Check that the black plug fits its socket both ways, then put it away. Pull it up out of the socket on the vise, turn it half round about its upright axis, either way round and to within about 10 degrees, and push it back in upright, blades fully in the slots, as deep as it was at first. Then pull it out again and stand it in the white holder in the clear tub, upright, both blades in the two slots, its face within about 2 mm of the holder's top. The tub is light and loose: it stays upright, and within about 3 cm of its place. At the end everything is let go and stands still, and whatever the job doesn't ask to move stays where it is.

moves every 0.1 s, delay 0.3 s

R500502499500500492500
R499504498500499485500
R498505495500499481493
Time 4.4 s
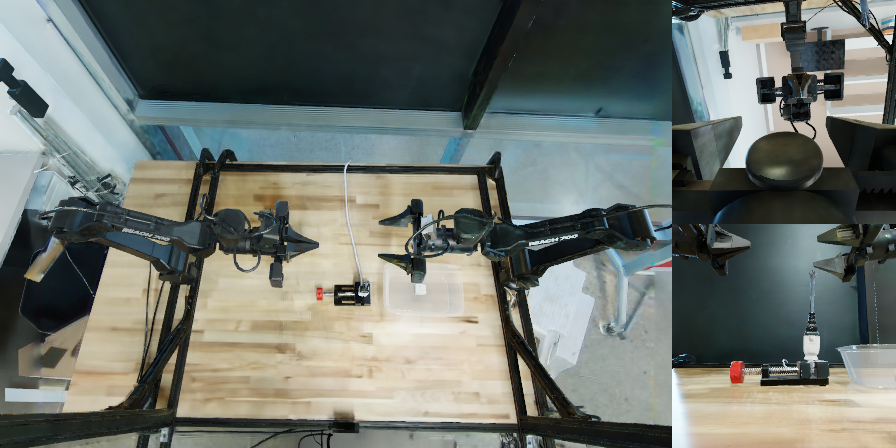C564 R522693337401509507492493401080

R498506493499499481493
R497507491499499481492
R496508490500499481500
R496509489500499481494
R496509488500500481500
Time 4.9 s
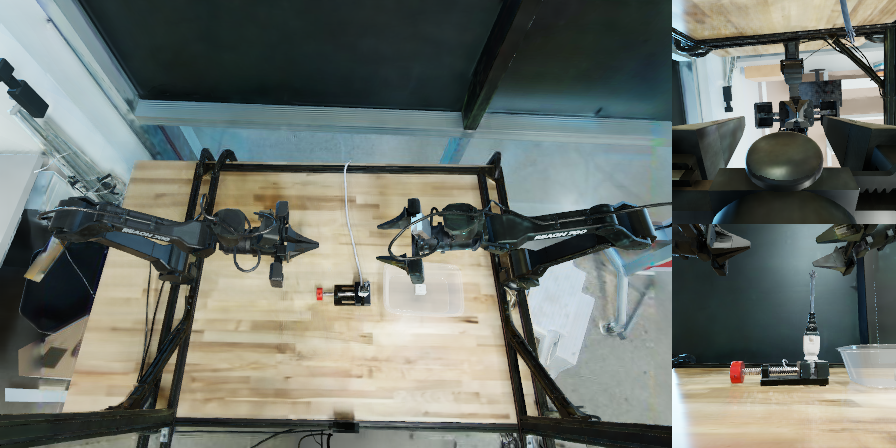C564 R522695335406534506492494400074

R496509487500500481494
R496510487500499481500
R495510486499499481494
R495510486499499481500
R496511487500499481494
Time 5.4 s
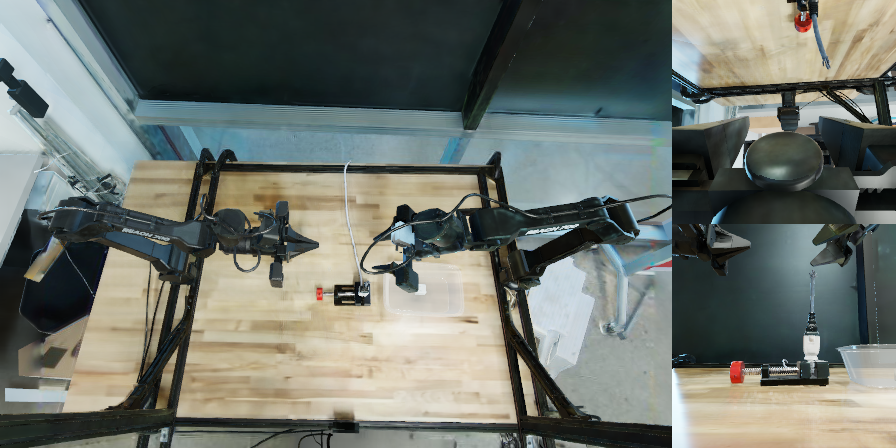C564 R520699330420560505491497400066

R497511489500499481500
R498512489500499481494
R498512490499499481500
R498522493499499481494
R499531494500499481500
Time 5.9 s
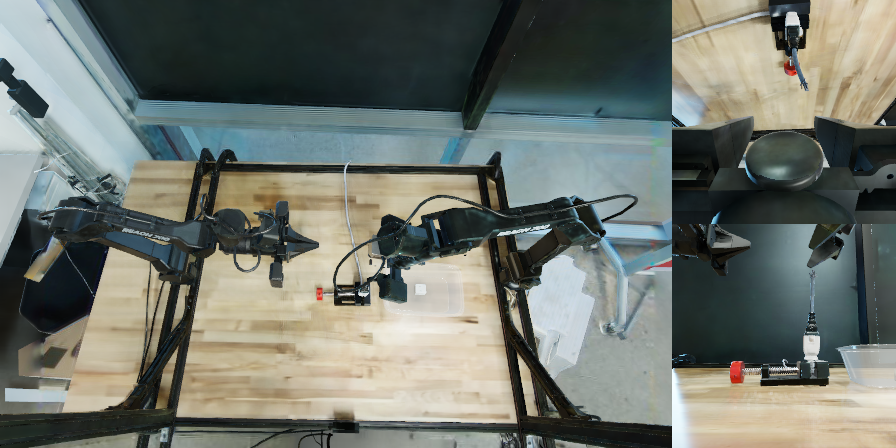C564 R518705323447585503492499400057

R501535497500499482494
R501530499500499485500
R501524500499499488500
R501514499500499493500
R501511500500500495500
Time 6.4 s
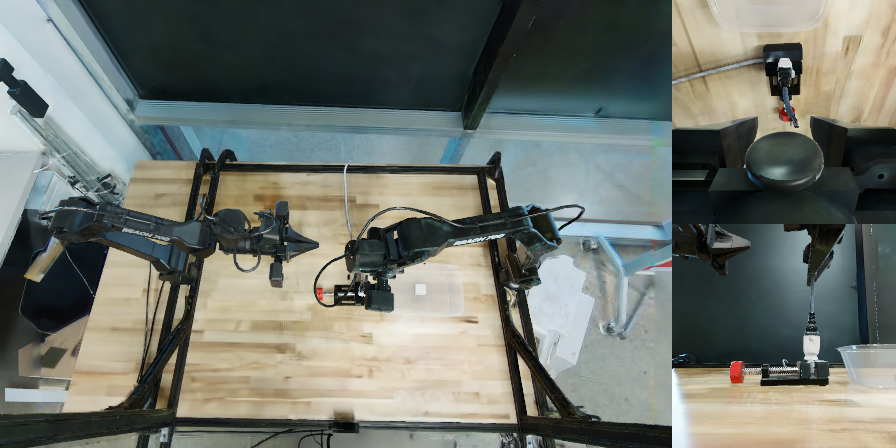C564 R518717321476597502493500400049

R500512499500500495500
R500513499500500494500
R501510499500499495500
R501508500499499496500
R500507500499500497500
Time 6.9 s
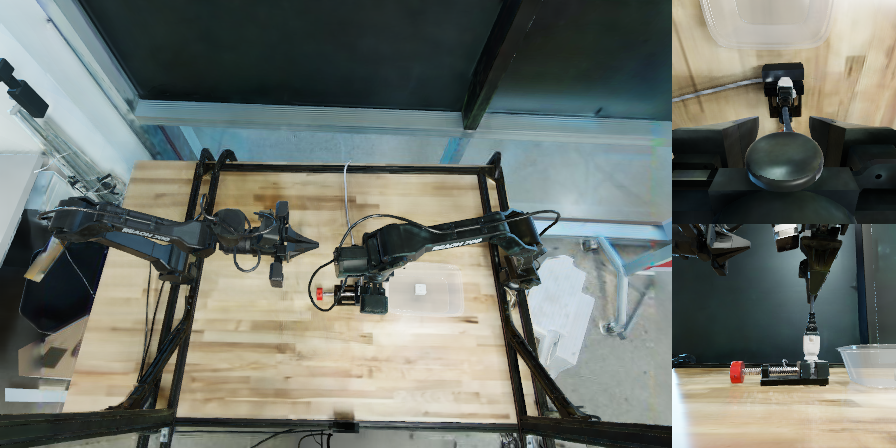C564 R518725321488599501494501400048

R500507499500500497500
R500506500500500497500
R501507499500500496500
R500505500
R500502500
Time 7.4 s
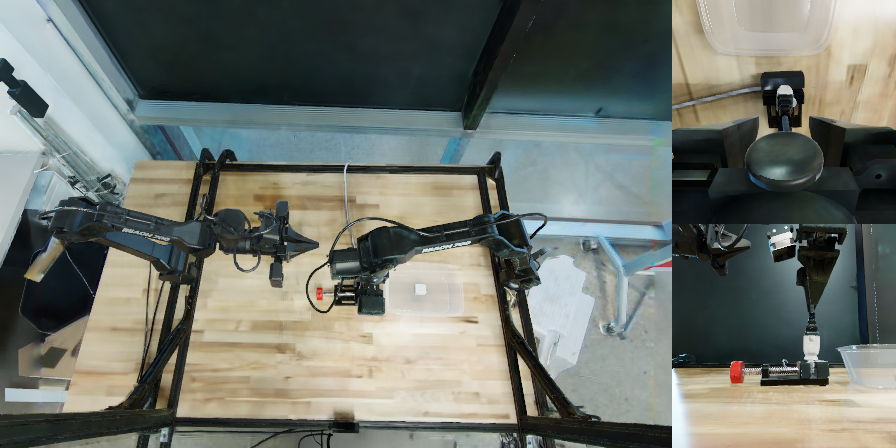C564 R518728320494600500495500400048

hold
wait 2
R499504499500499501494
R499507498500499501494
R499508499500500501490
R499508499500500500493
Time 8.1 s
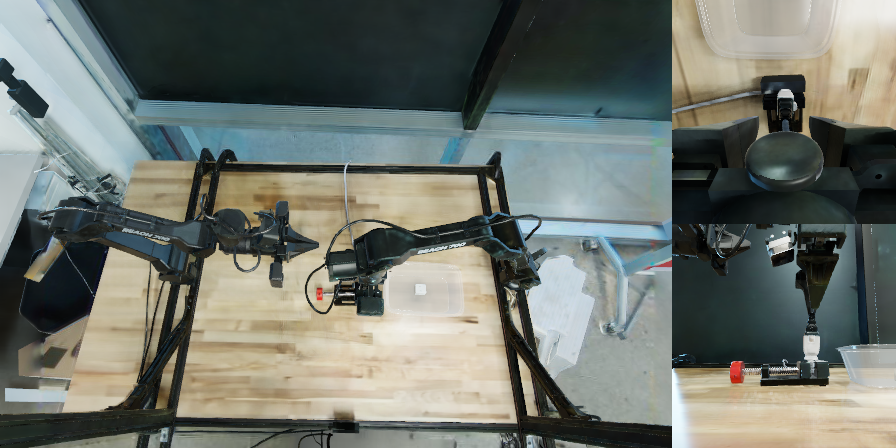C564 R519730321497600501495500400047

R500504500500500500488
R501501500500500500491
R501501500500500499466
R501502500500500499471
R500501500500500500484
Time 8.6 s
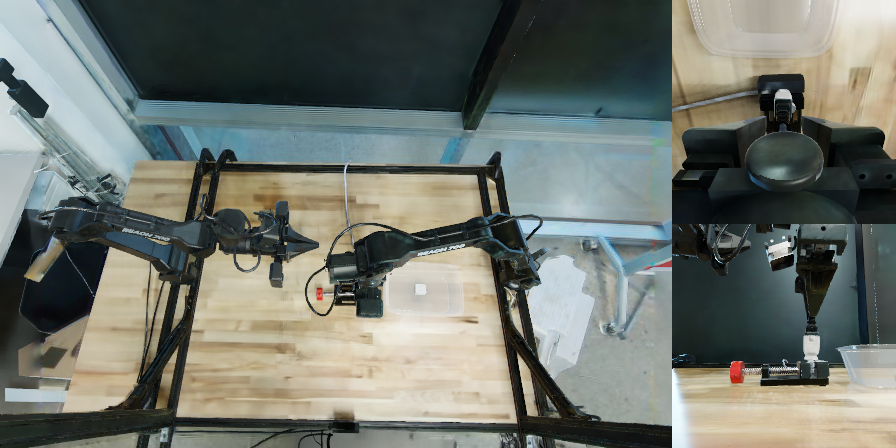C564 R518732320495600500495500400032

R501501500500500500490
R501502500500500499490
R500502500500500499490
R501497500
R501492500
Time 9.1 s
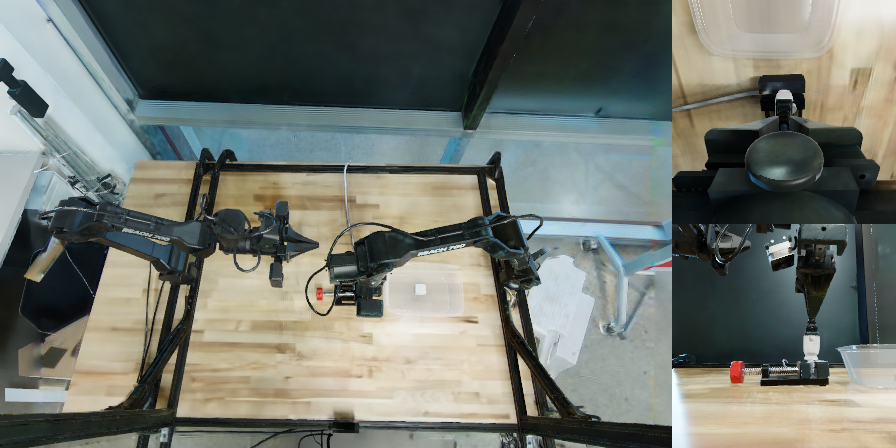C564 R518732320495600501495500400011

R501488500
R500484500
R500488500500495500490
R500493500500490500490
R500497500502471500490
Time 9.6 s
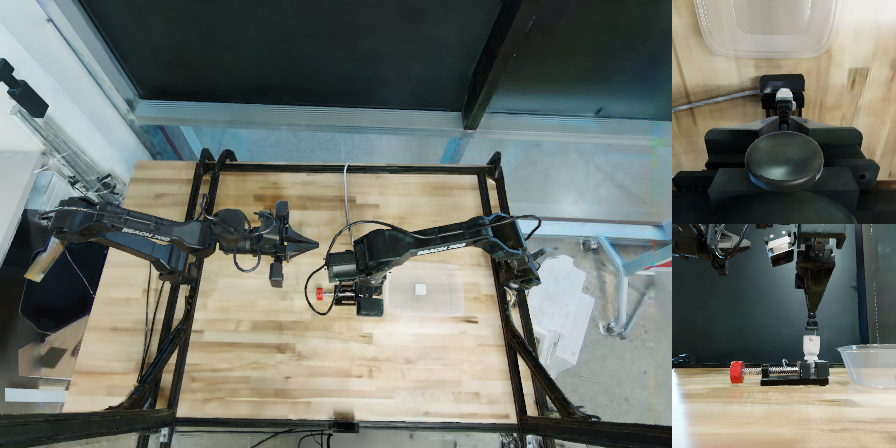C564 R518729320496600501495501400010

R500500500503454500490
R500500500504445500490
R500500500504445500490
R500500501504446500490
R500500501504446500490
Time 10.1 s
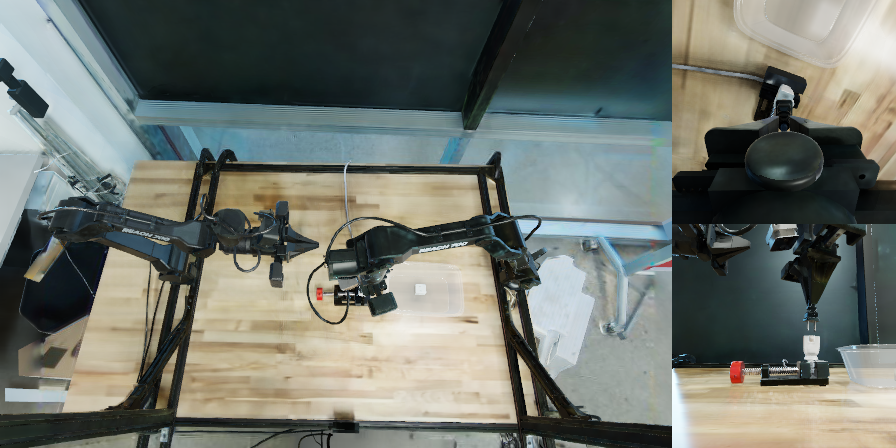C564 R518726320496600500541502409010

R500500501504446500490
R500500500504446500490
R499499499504446500490
R499499500504445500490
R500500500504445500490
